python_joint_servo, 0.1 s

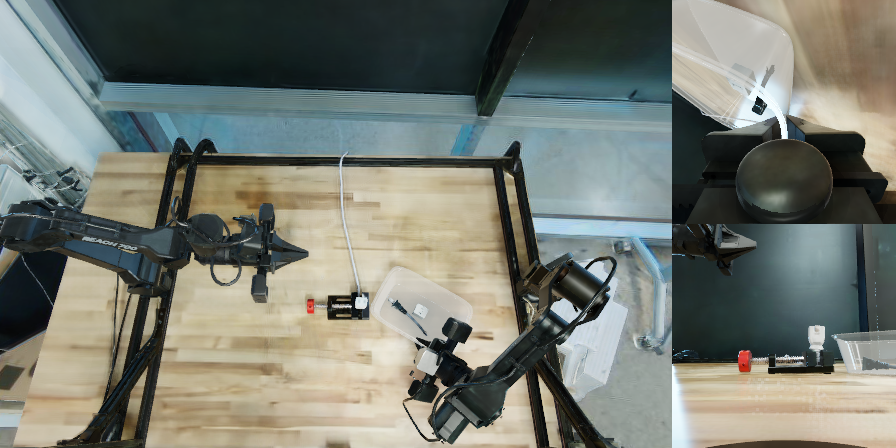R joints 49 114 68 -59 47 75, 284 136 50, 43 -61 -66, 45 78 -44, 4. Camera 472 295 1025, 1 -42 -91, -100 -2 0
arm.servo_j([0.853, 1.993, 1.184, -1.037, 0.818, 1.314])
arm.gripper.move(0.004)

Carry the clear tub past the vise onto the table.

arm.servo_j([0.852, 1.996, 1.191, -1.046, 0.816, 1.325])
arm.gripper.move(0.000)
